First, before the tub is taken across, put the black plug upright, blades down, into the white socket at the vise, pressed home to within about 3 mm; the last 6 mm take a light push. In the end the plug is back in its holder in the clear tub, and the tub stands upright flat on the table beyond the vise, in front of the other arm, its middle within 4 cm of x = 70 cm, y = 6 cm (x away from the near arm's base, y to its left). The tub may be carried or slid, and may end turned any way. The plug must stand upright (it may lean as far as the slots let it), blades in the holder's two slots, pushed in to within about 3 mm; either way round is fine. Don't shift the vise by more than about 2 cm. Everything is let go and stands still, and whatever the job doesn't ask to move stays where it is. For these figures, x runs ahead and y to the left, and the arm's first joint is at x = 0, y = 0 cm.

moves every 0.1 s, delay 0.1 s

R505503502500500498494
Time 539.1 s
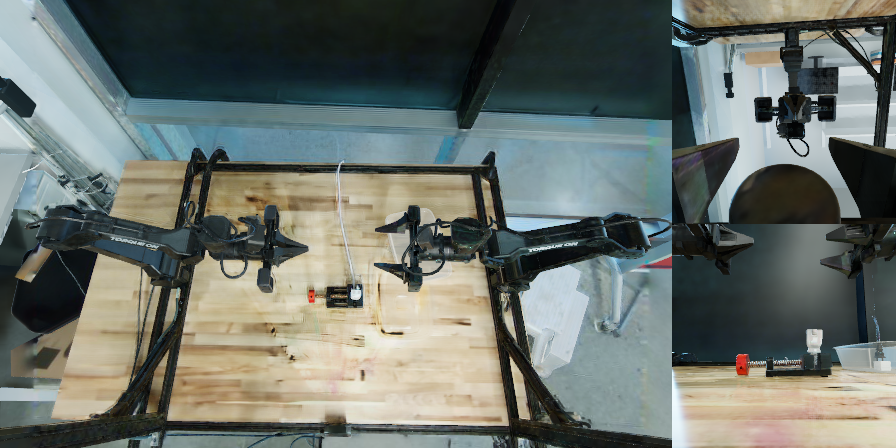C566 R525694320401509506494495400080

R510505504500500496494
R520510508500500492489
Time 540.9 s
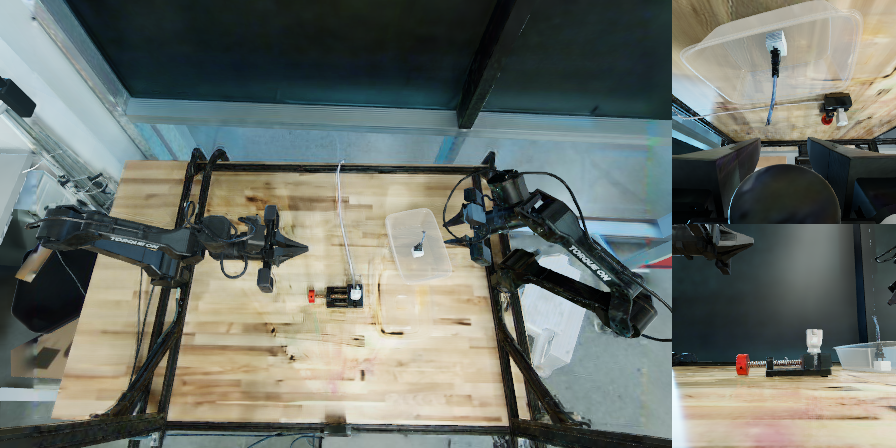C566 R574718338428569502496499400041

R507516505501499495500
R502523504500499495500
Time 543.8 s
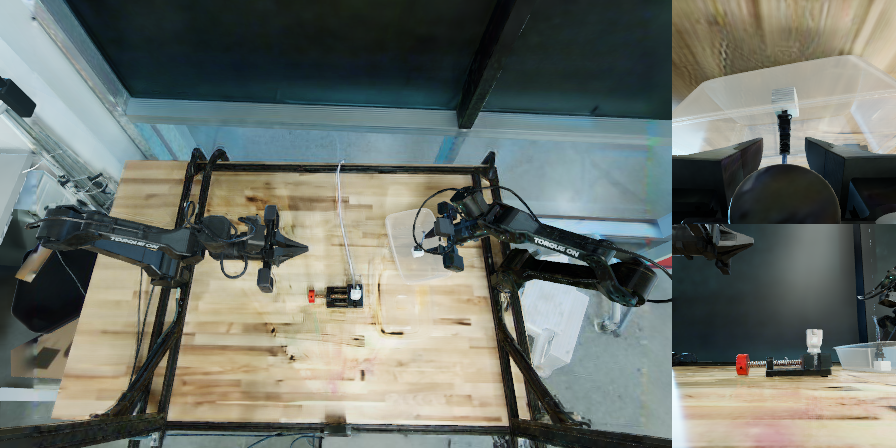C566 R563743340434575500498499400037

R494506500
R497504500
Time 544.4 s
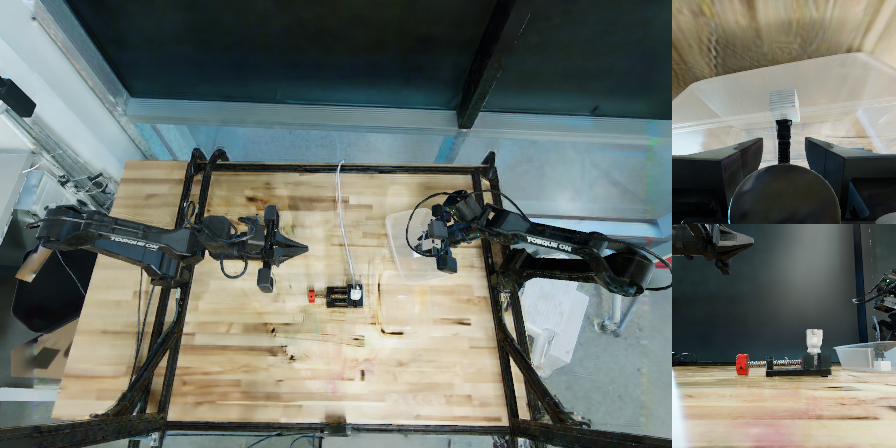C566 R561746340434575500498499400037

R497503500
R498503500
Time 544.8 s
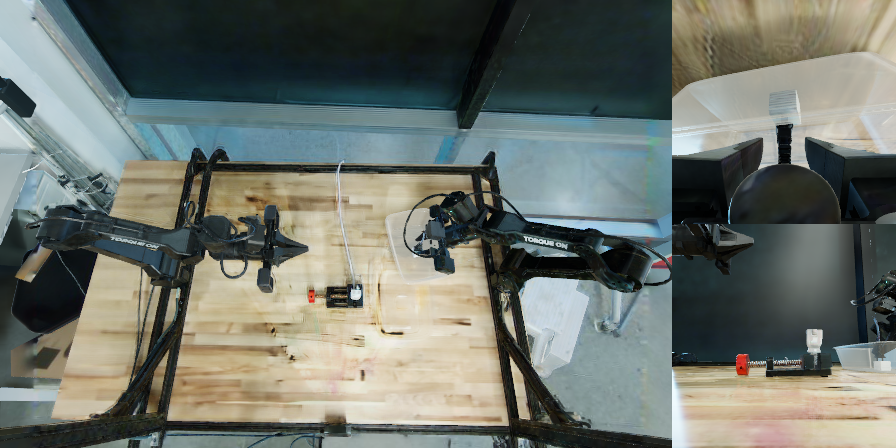C566 R560747340434575500498499400024

R500499500500500500477
R500500500500500500489
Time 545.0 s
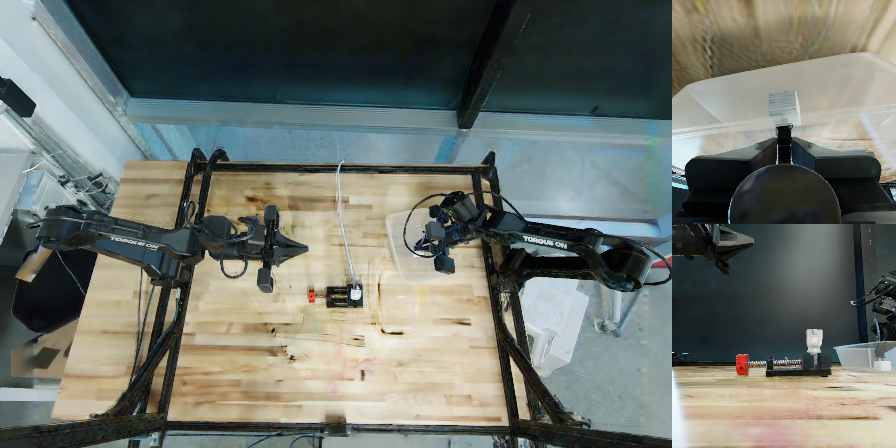C566 R560747340434575500498498400012

R499500500500500500489
R500500500500500500489
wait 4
R499496500
R500493500
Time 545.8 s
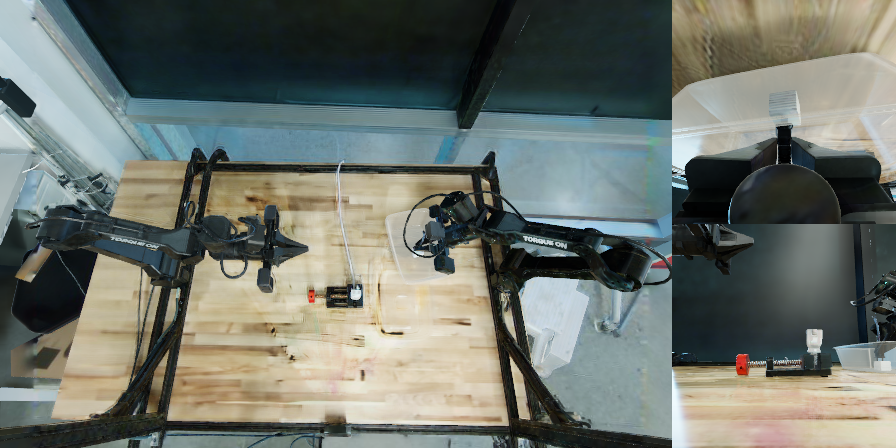C566 R560747340434575500498498400012

R498486499
R497480498
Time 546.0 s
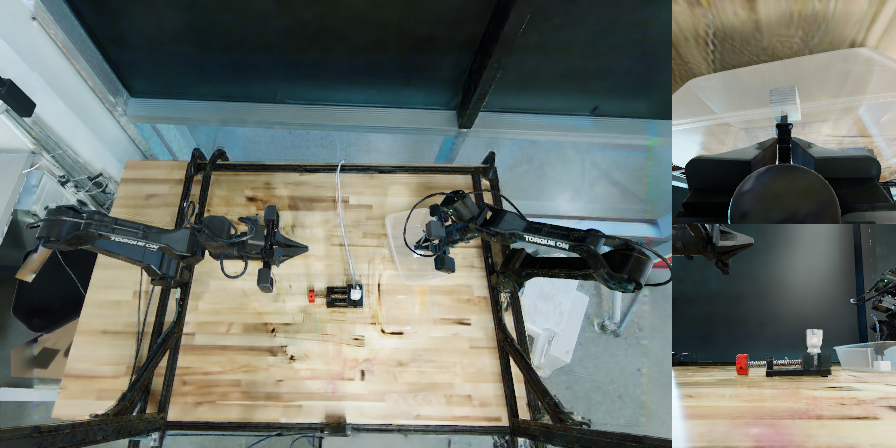C566 R560744340434575500499499400012

R492471493
R488466490
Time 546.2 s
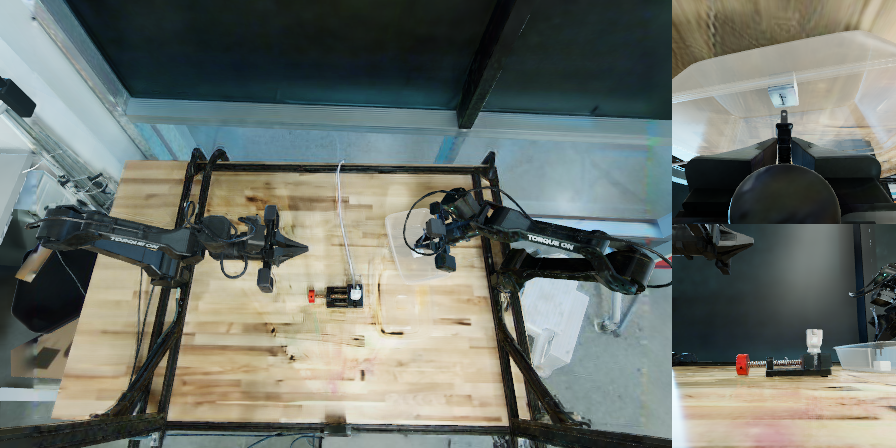C566 R558739339434575500499499400012

R480468484
R475473479
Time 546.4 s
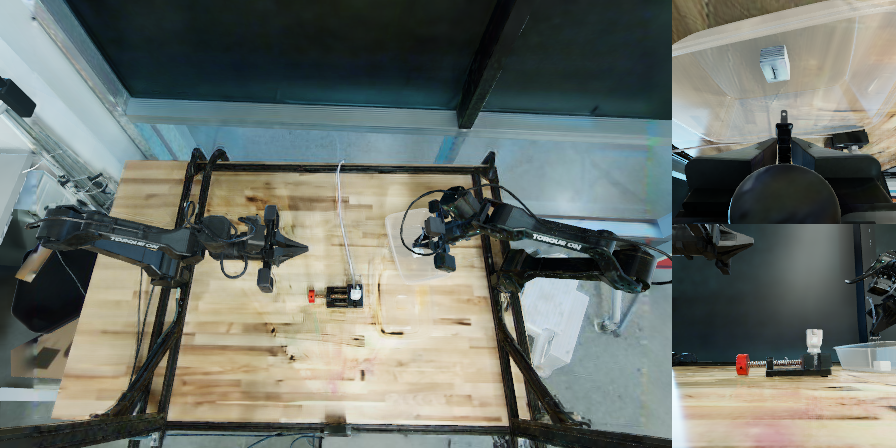C566 R555732336434575500499499400012

R472484476
R472492477
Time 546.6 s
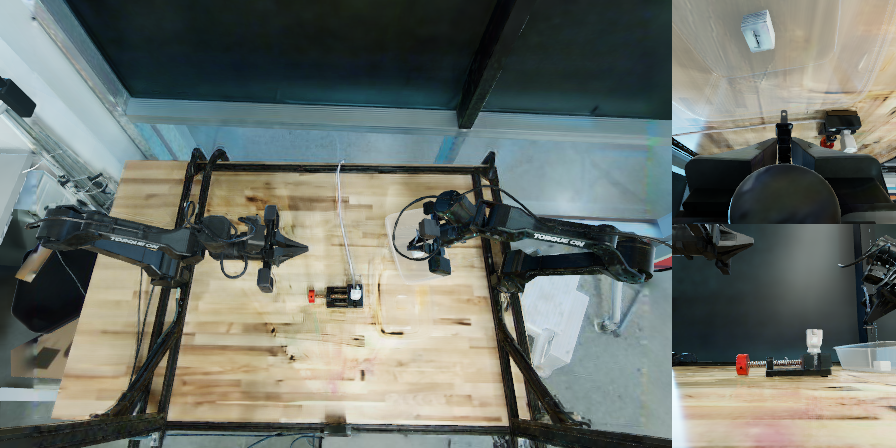C566 R549728332434575500499499400012

R476498481
R475499481
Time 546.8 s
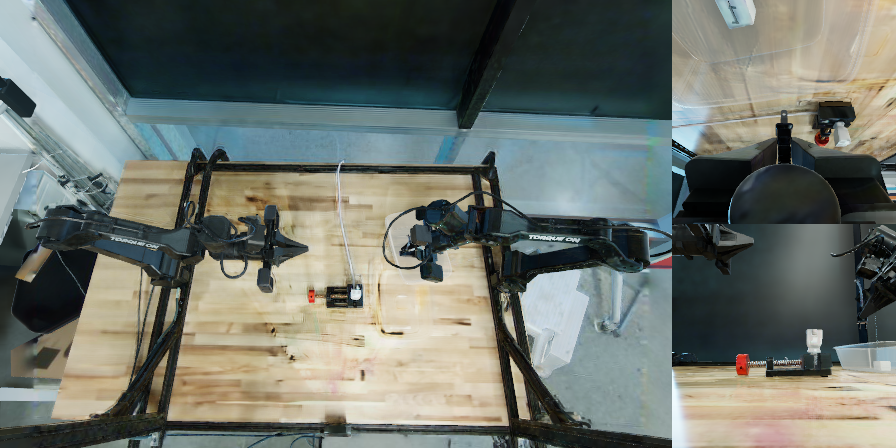C566 R544728328434575500499499400012

R473501479
R473500478500499500490
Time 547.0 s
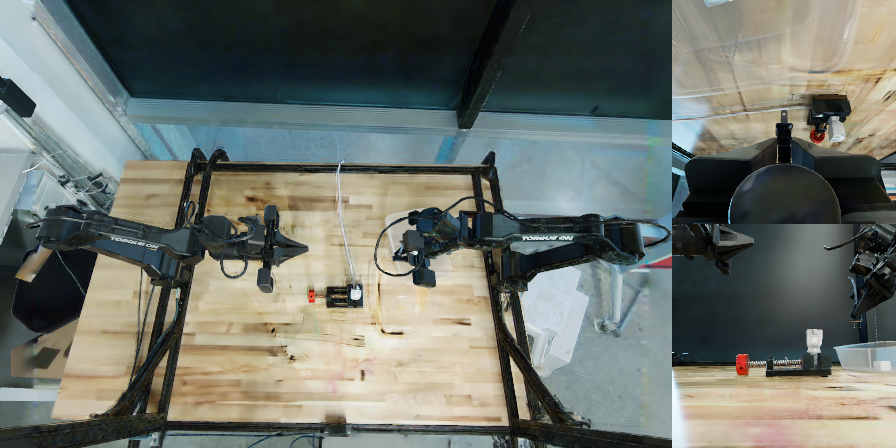C566 R538728323434575500499499400012

R474499479
R473501478
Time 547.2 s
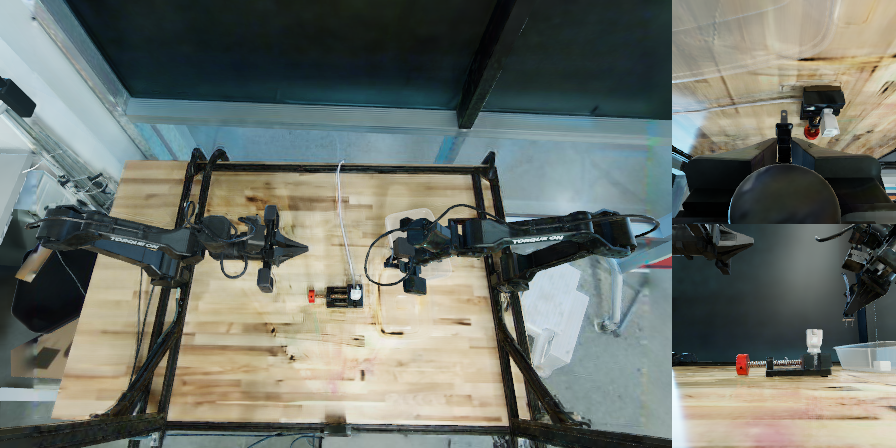C566 R533728319434576500500499400012

R474501478
R476501481
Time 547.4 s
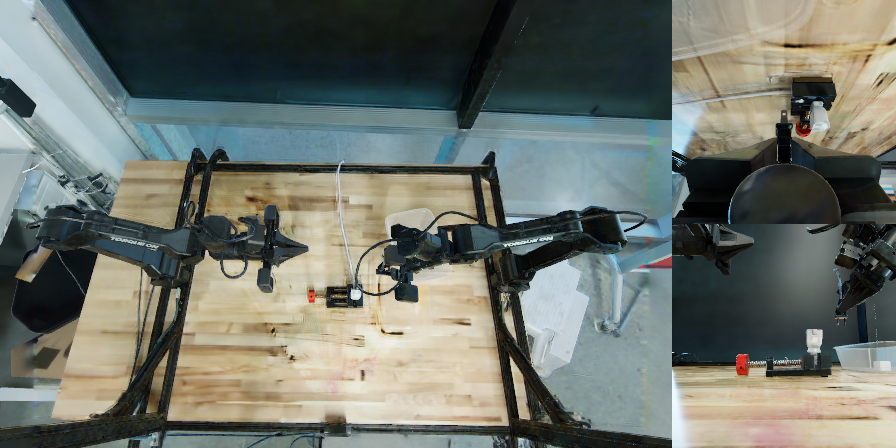C566 R527728315434575500500500400012

R479502483
R482502486
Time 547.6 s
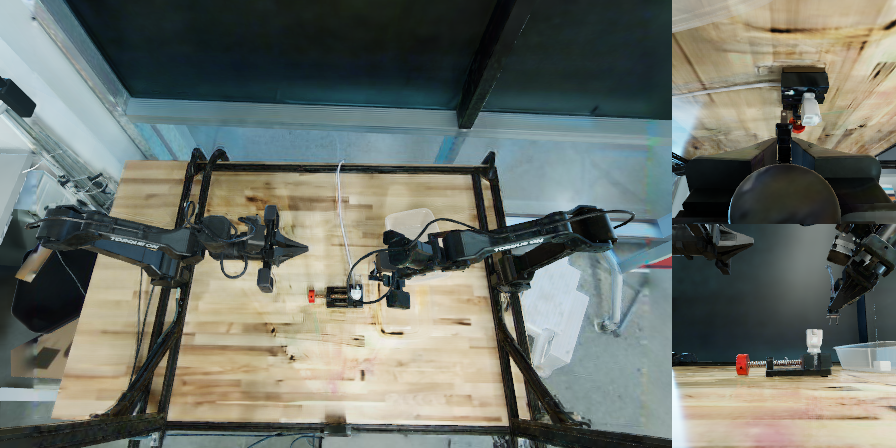C566 R523728311435576500500500400012

R486502489
R492501494
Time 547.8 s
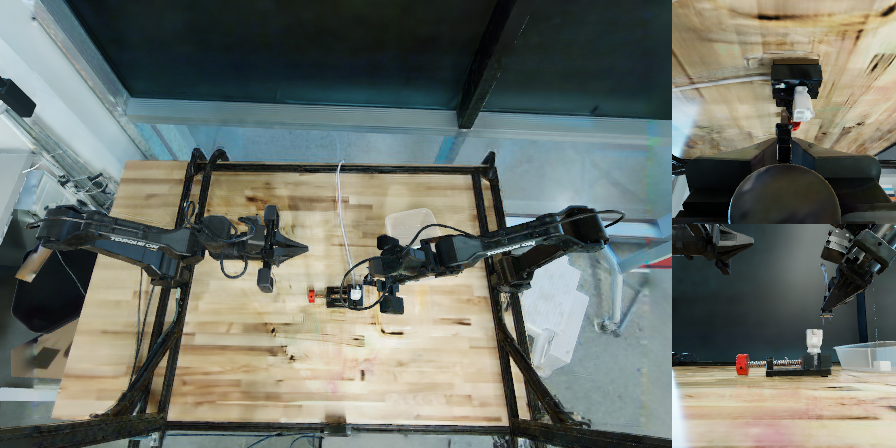C566 R520729309435576500500500400012

R494502495500499500490
R493502495
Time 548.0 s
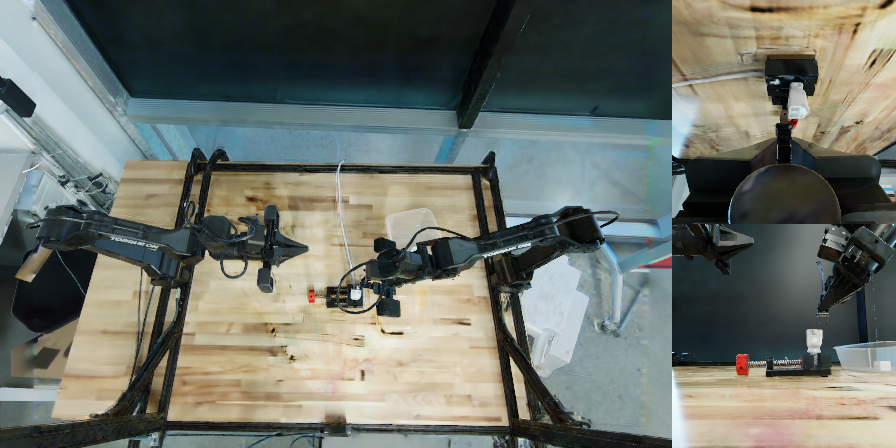C566 R519729308435576500500500400012

R492502495
R494502495
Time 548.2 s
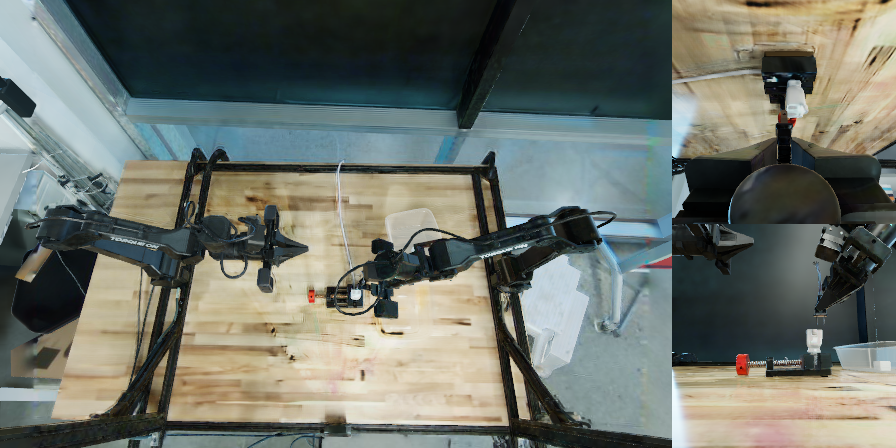C566 R517730307434575499501500400012

R496502496
R496501496
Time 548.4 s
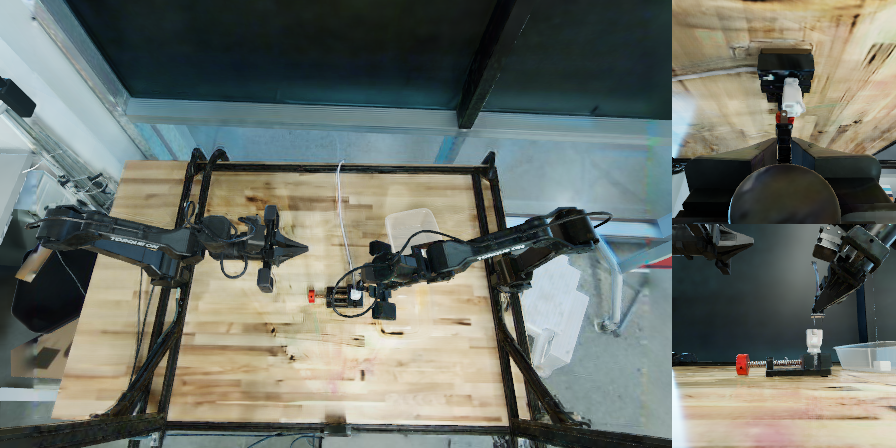C566 R516730306434576499501500400012

R497501498
R497502498
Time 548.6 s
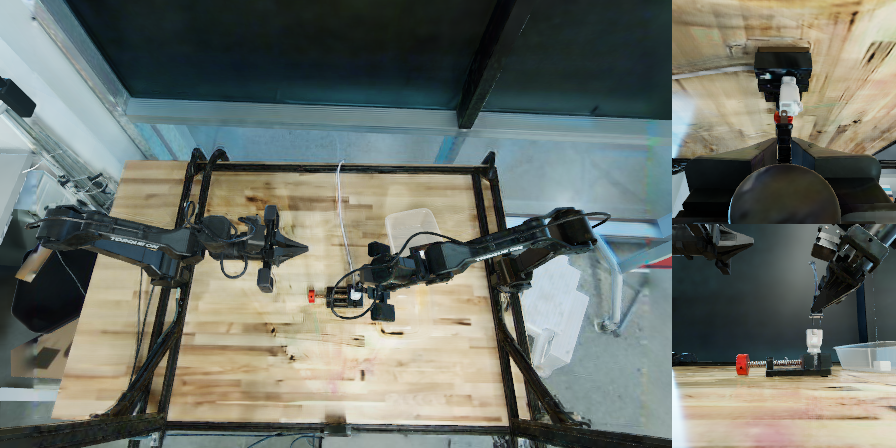C566 R516730306434575500501500400012

R496503498
R498502499
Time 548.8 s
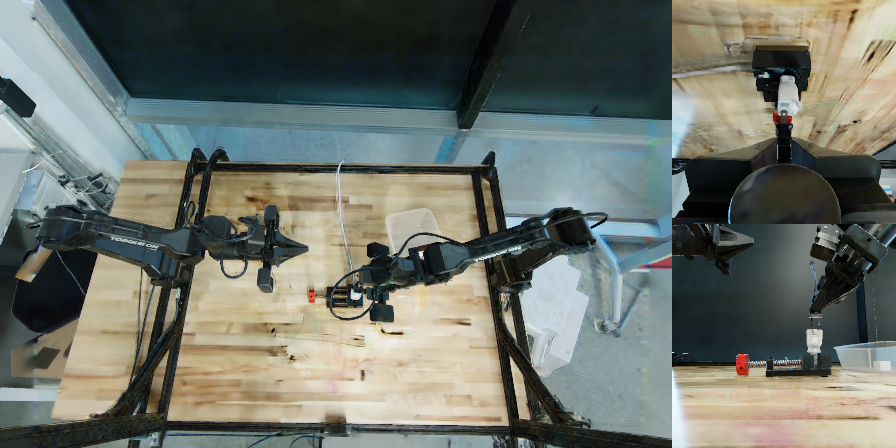C566 R515731305434576500501500400012

hold
hold
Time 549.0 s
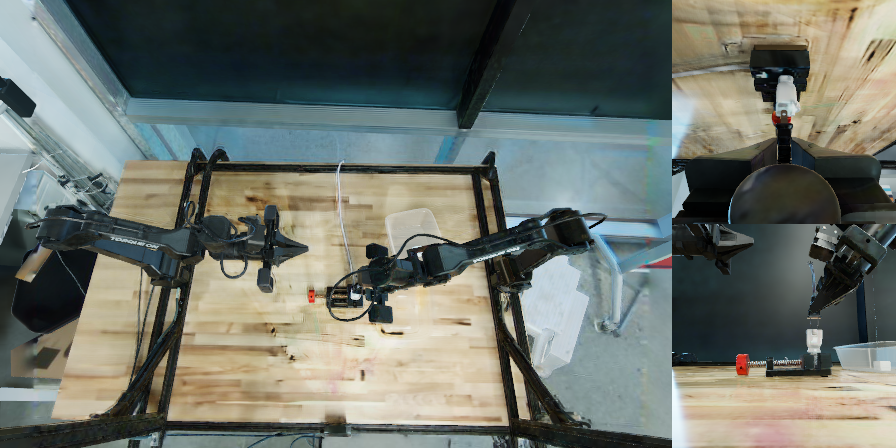C566 R515731305434575500501500400012

hold
R500502500
R500502499
R500505499
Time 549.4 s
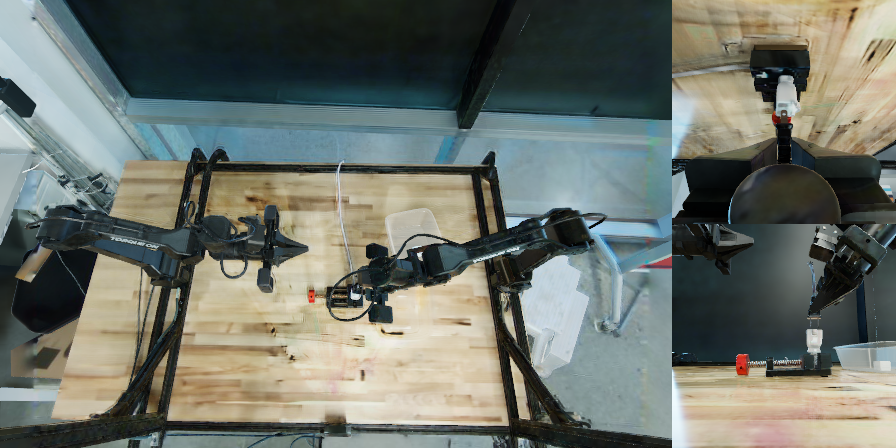C566 R515731305434575500501500400012

R500506500
R500505501
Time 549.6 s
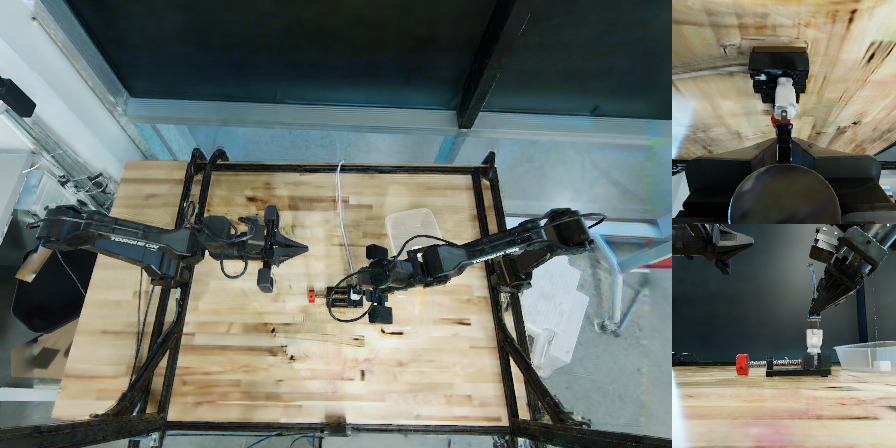C566 R515732305434575500501500400012

R500504500
R500505500
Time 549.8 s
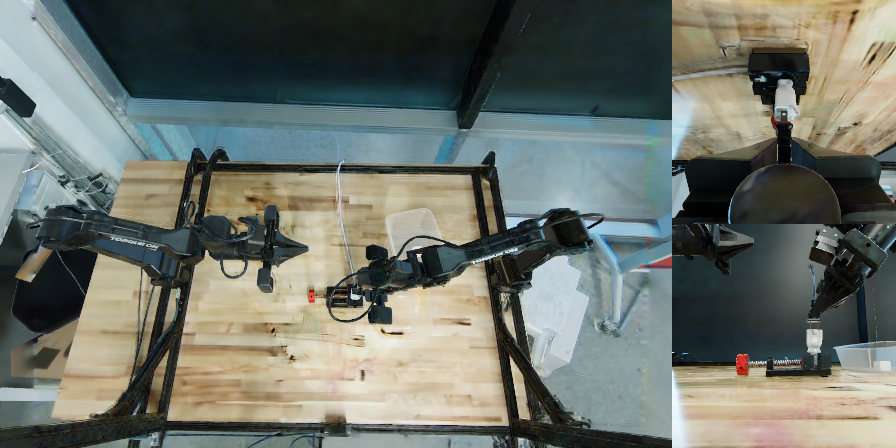C566 R515733305434575500501500400012

R500504500
hold
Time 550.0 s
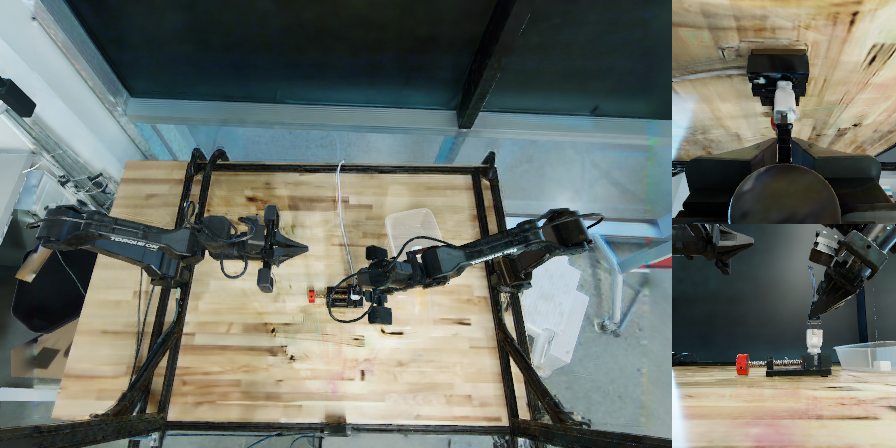C566 R515733305434575500501500400012

hold
hold
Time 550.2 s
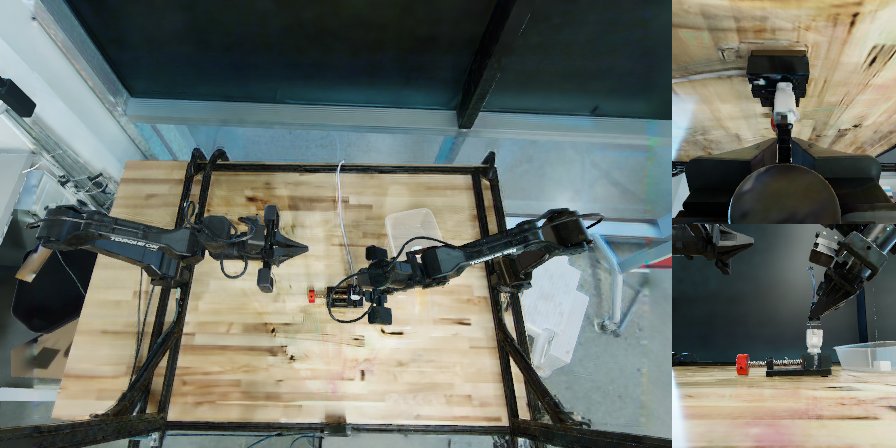C566 R515734305434575500501500400012

R500501500
R501502500
R501504500
R500505500
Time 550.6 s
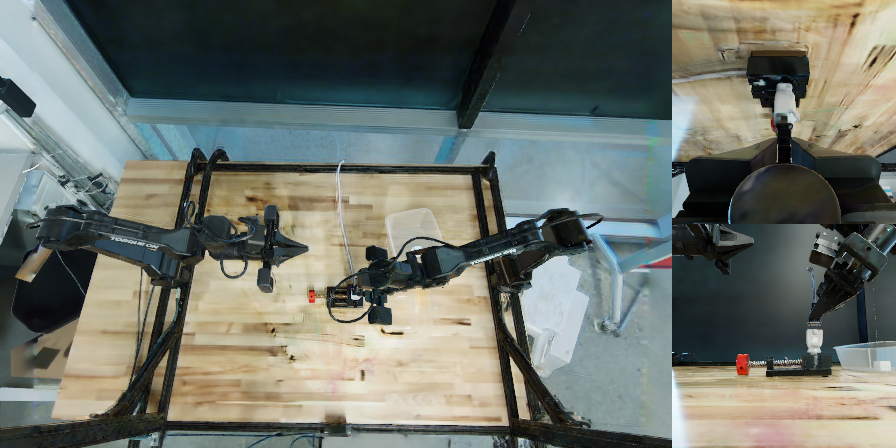C566 R515734305434575500501500400012

R500506500
R500506500
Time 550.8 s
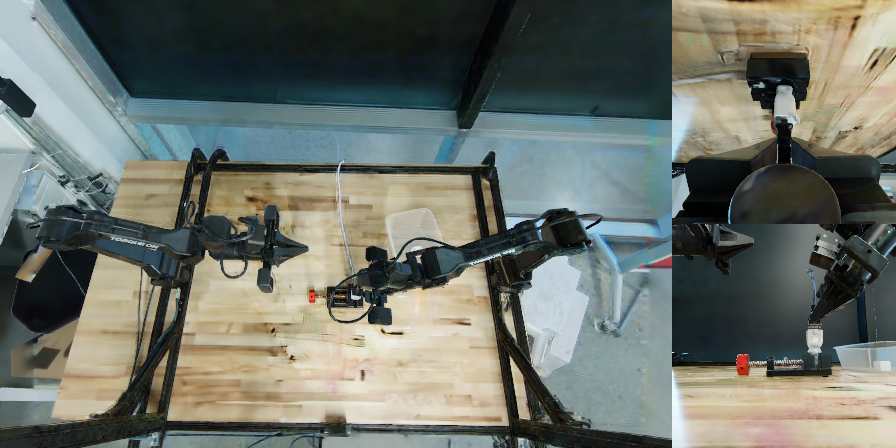C566 R515735305434575500501500400012

R500505500
R501504500
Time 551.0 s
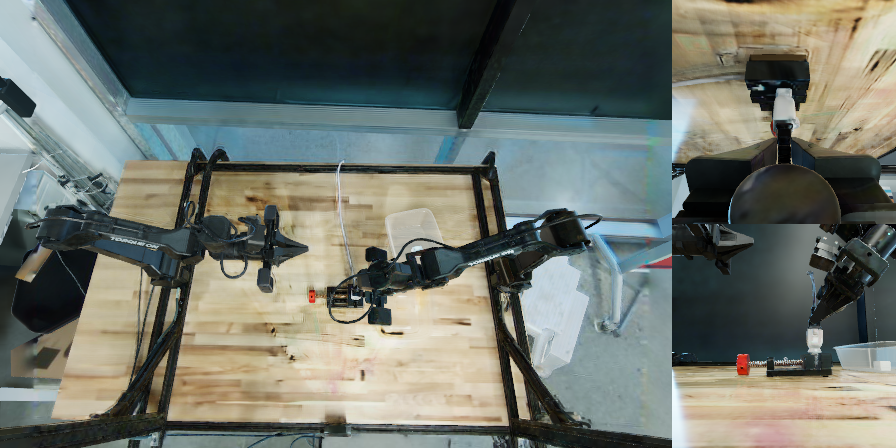C566 R515736305434575499501500400012

R501503500
R500502500
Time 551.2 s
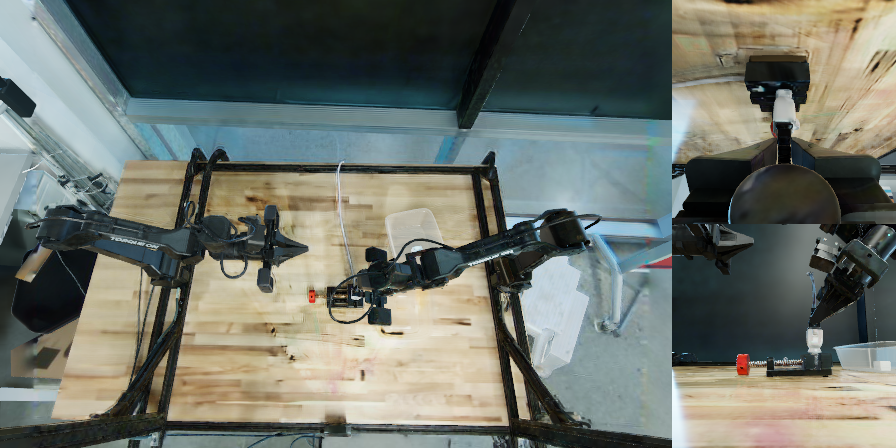C566 R515736305434575499501500400012

R501501500
R500500500
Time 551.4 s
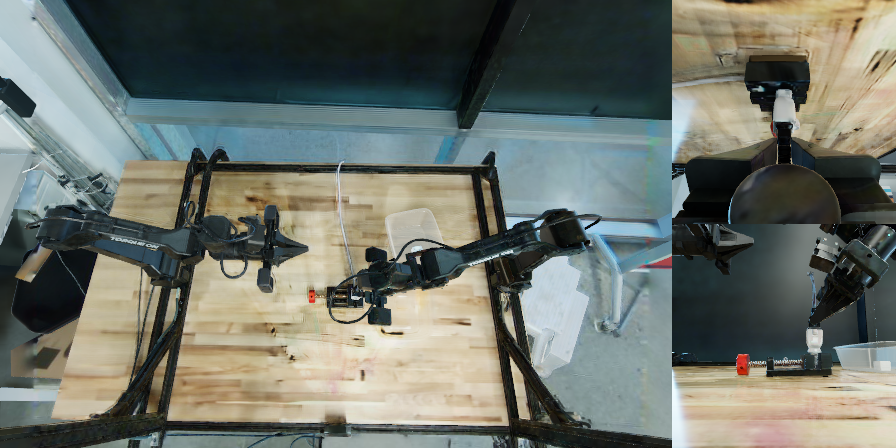C566 R515736305434575499501500400012

R500499500
R500499500500500500514
R500500500500500500510
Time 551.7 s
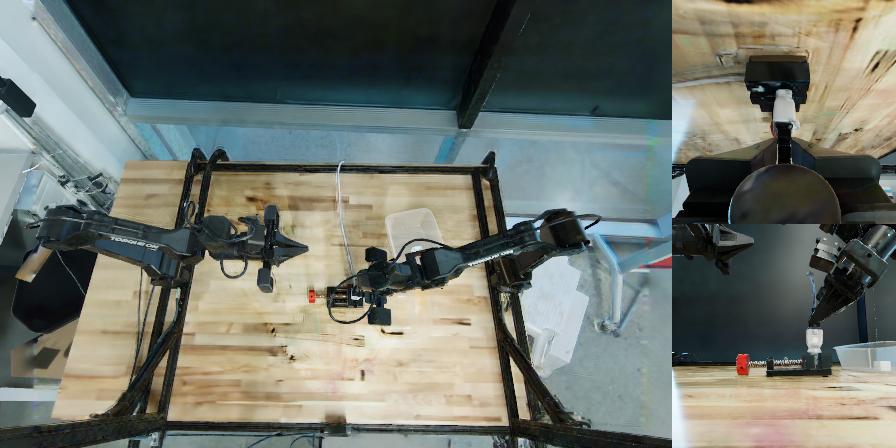C566 R515736305434575500501500400013

R500500500500500500508
hold
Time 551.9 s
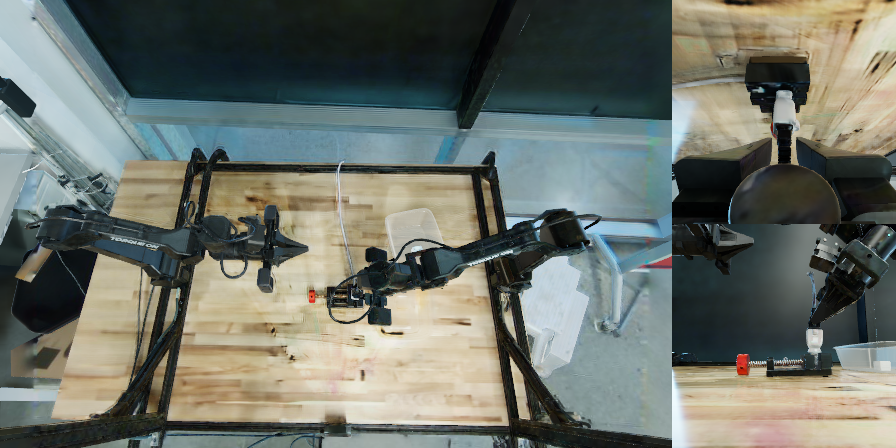C566 R515736305434575500501500400021

hold
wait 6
R500500500500500500479
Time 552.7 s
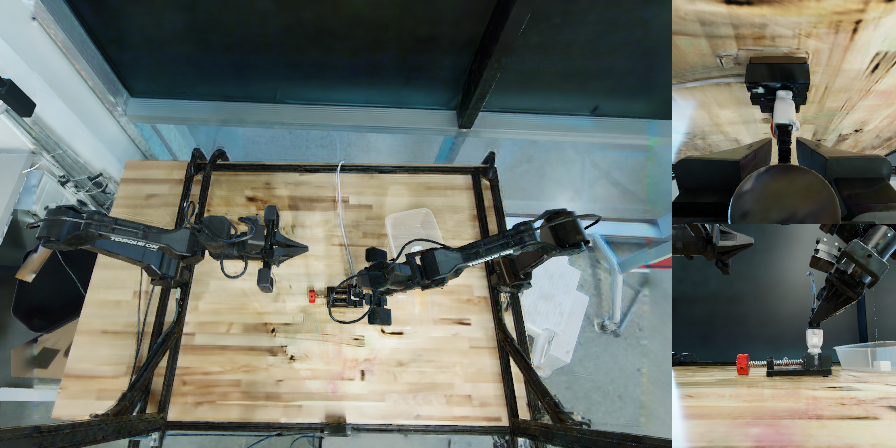C566 R515736305434575500501500400021

R500500500500500500479
R500499500500500500489
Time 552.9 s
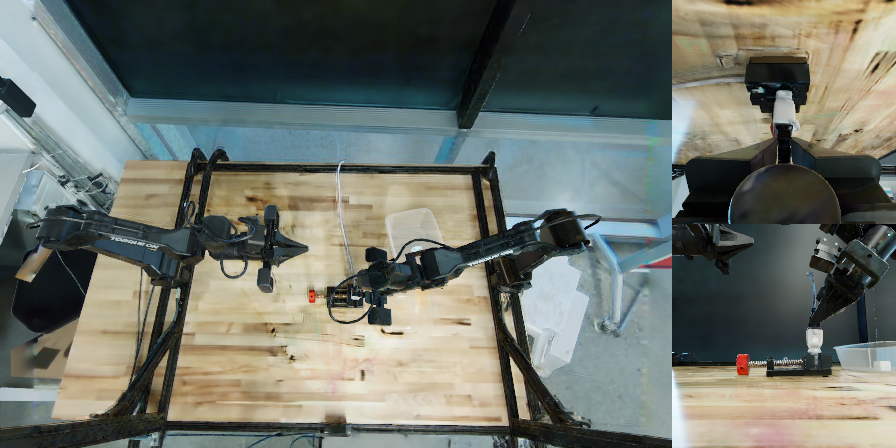C566 R515736305434575500501500400012

R500500500500500500489
R500500500500500500489
R500498500
R500497500
R500492500
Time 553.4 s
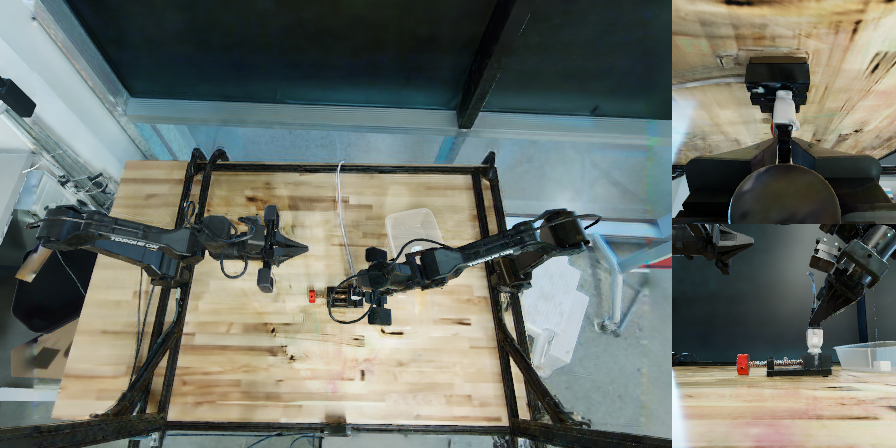C566 R515736305435576500501500400012

R501487501
R506485505
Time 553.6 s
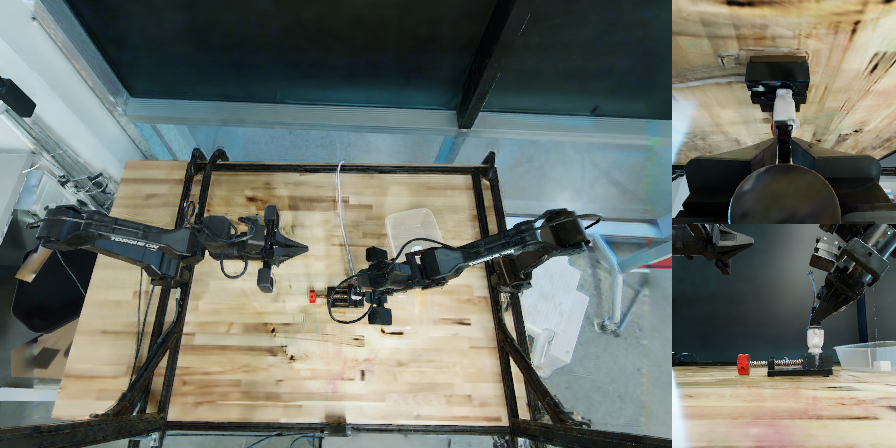C566 R515734305435576500501500400012

R511485510
R521491516
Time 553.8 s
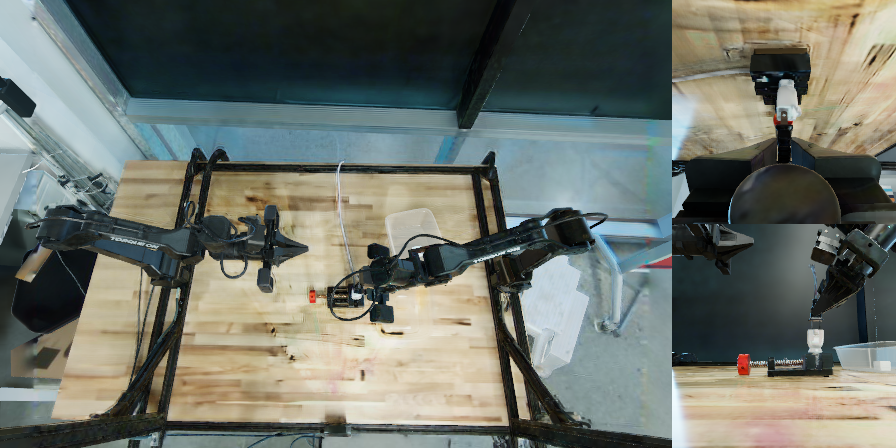C566 R517731307434575500500500400012

R527495521
R520498516
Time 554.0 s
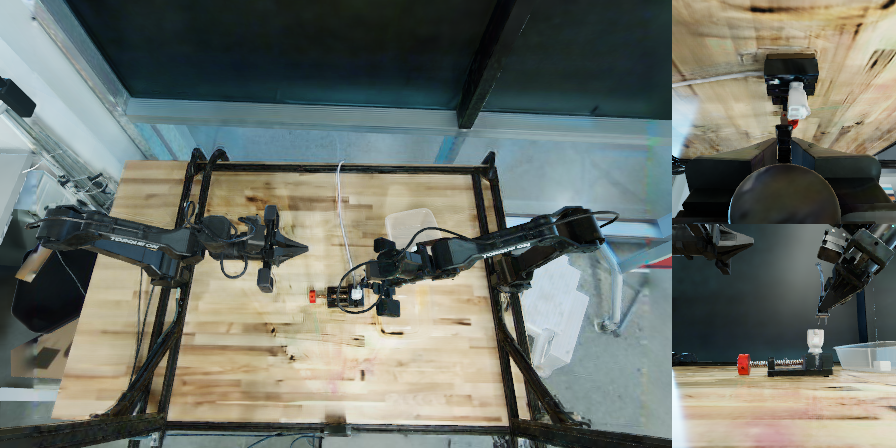C566 R522729311434575500500500400012

R520500516
R524500519500501500490
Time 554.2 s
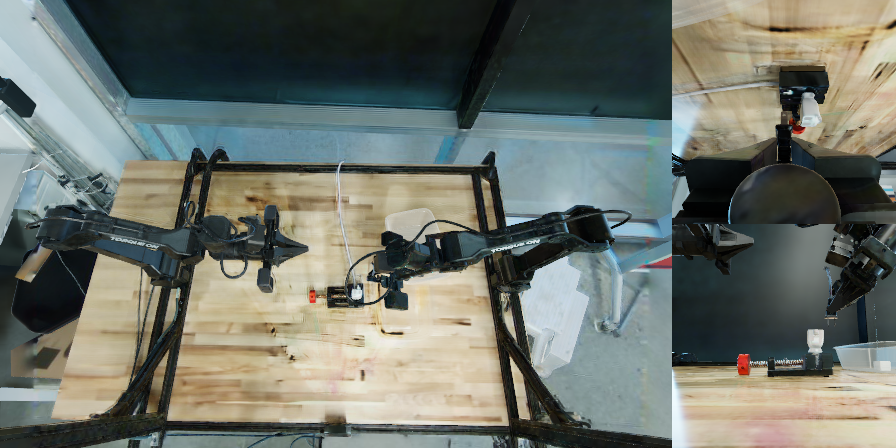C566 R526729314434575500500500400012

R526502521
R526501520
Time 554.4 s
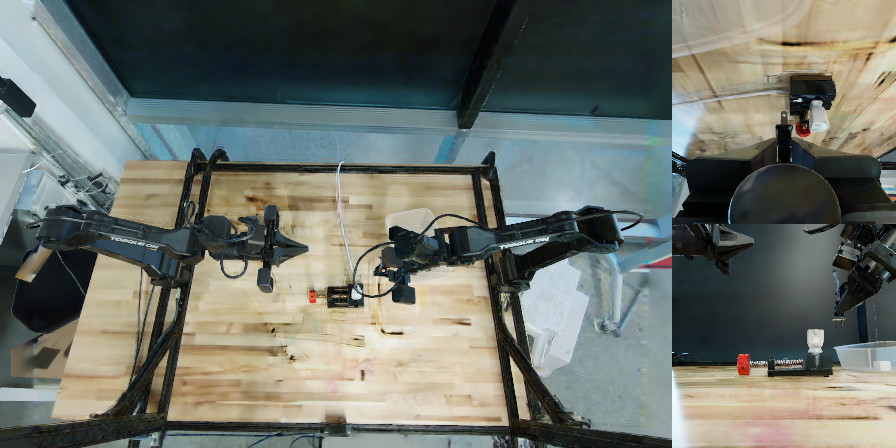C566 R531729318435576501498500400012

R527501521
R525502520
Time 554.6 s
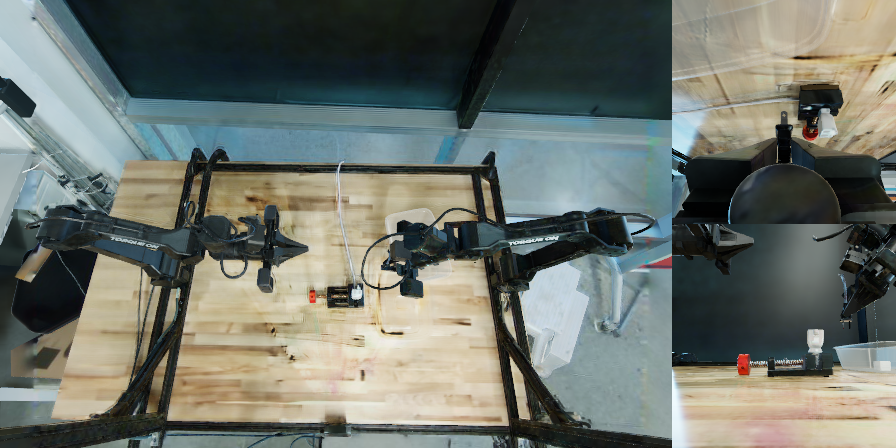C566 R537729322434576500499499400012

R526502520
R528501521
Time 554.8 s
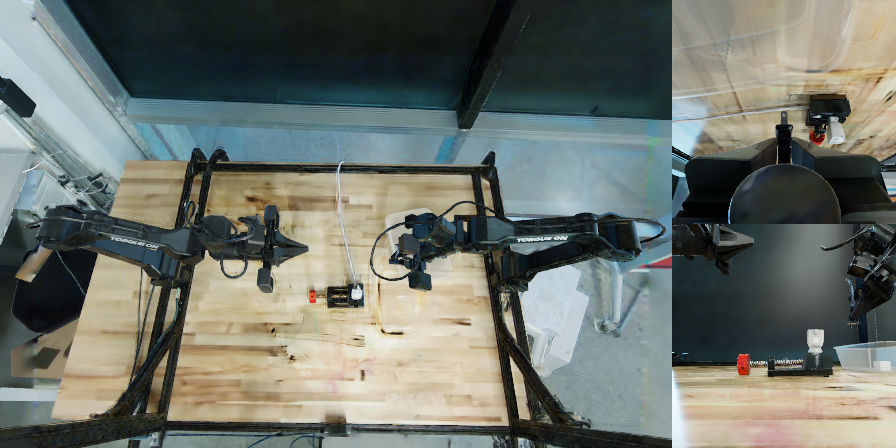C566 R542729326434575500499499400012

R525501520
R524506519
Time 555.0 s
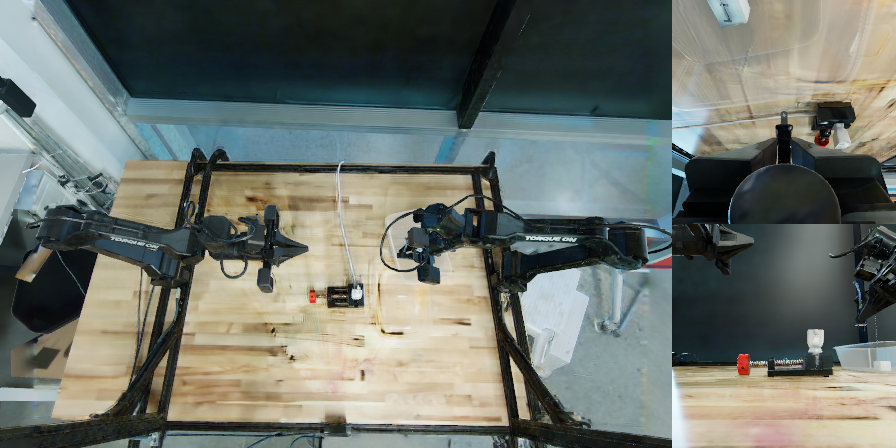C566 R547730330435576500499499400012

R526511520
R521510516
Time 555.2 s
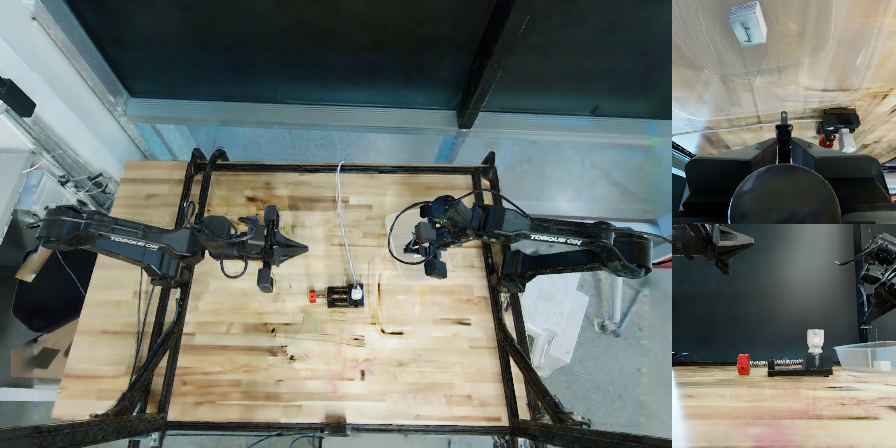C566 R552732334434575500498499400012

R515512512
R511514509
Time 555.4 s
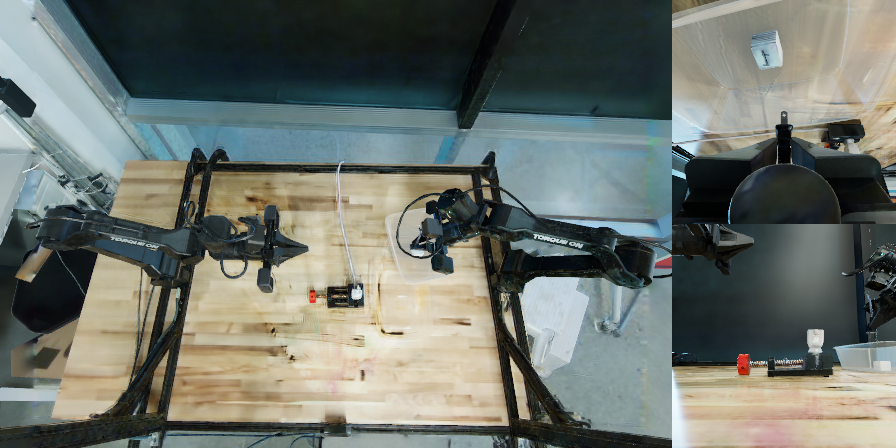C566 R555734337434575500499498400012

R511516509
R508512506
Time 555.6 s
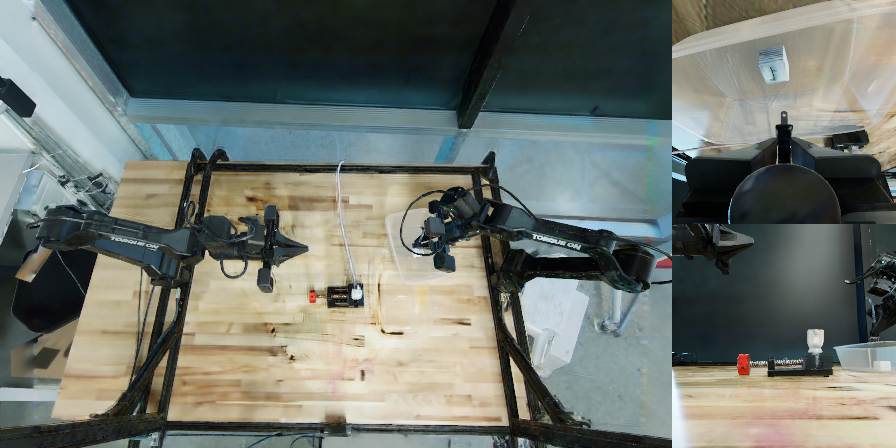C566 R558737338434575500499498400012

R506510504
R504509502
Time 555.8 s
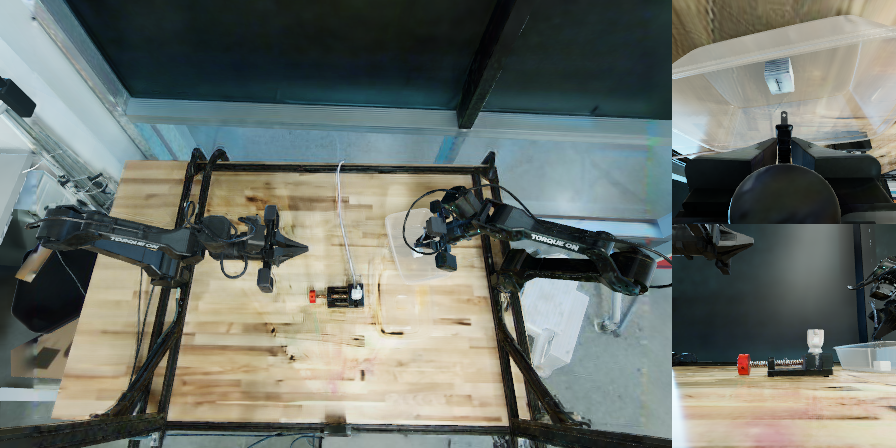C566 R559739339434575500499498400012

R503508502
R503507502
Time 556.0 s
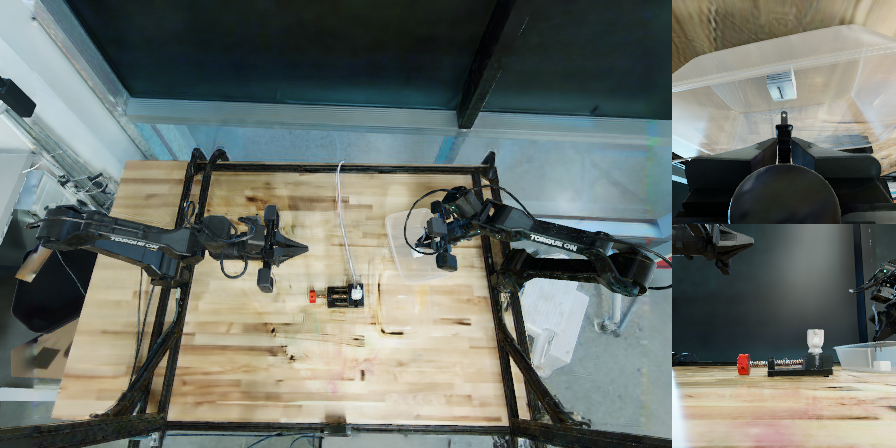C566 R560741340434575500499498400012

R502506502
R502506501
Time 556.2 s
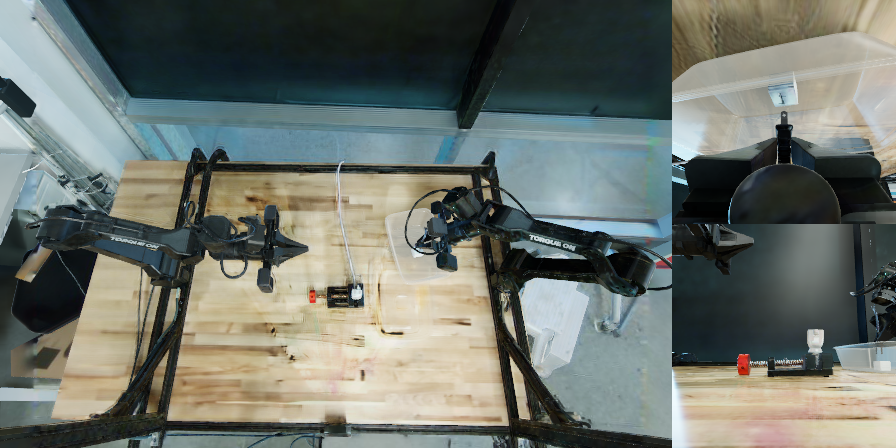C566 R560742340434575500499498400012

R501503501
R501504500
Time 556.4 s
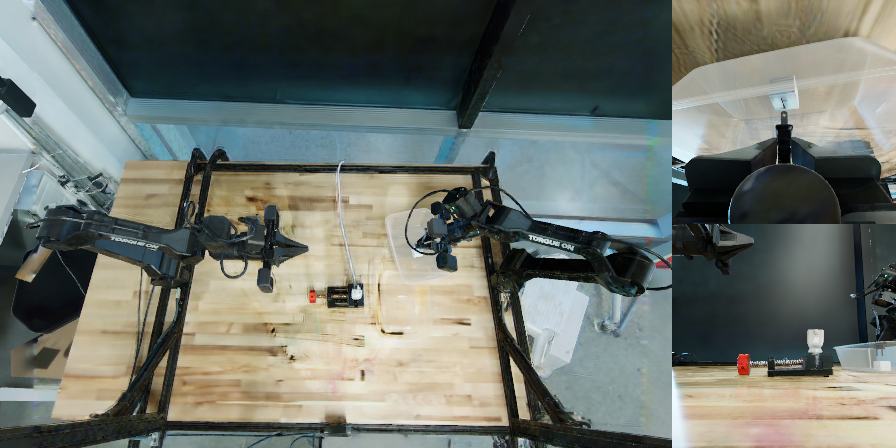C566 R560743340434575500499498400012

R500505500
R500504500
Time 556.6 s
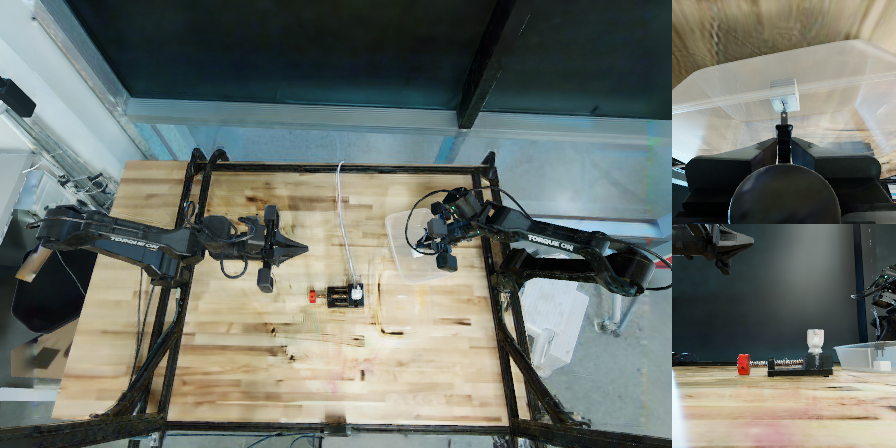C566 R560744340434575500499498400012

hold
hold
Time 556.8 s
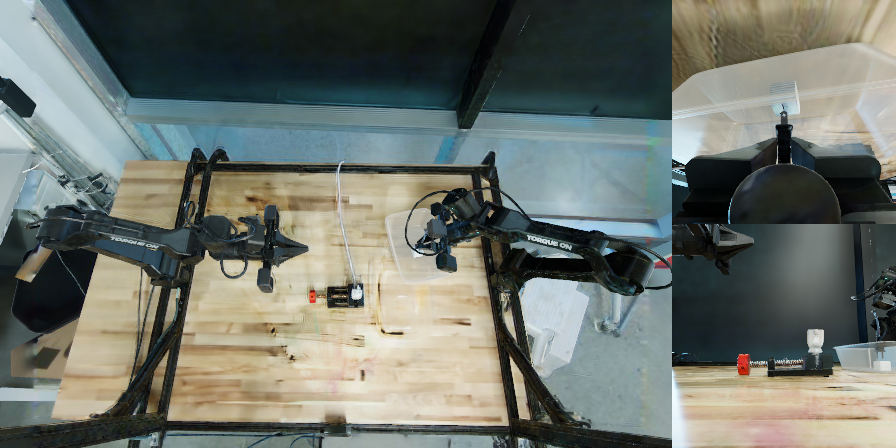C566 R560744340434575500499498400012

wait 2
R501501501
R501502500
R501504500
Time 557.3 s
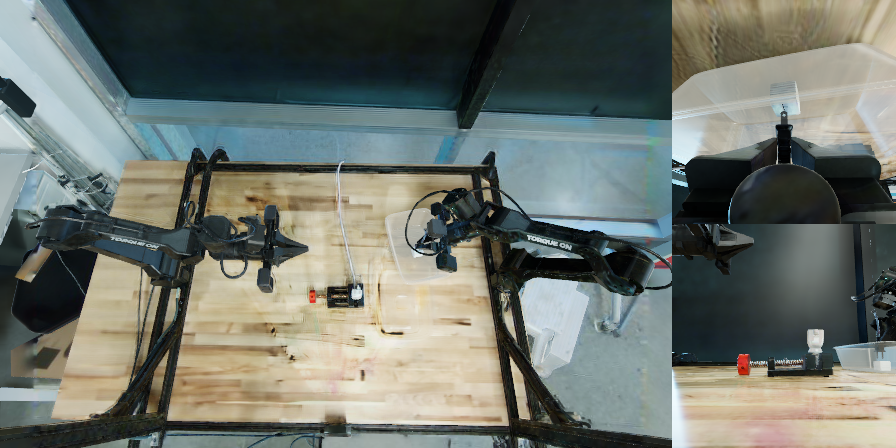C566 R561744340434575500499498400012

R500505500
R501507500
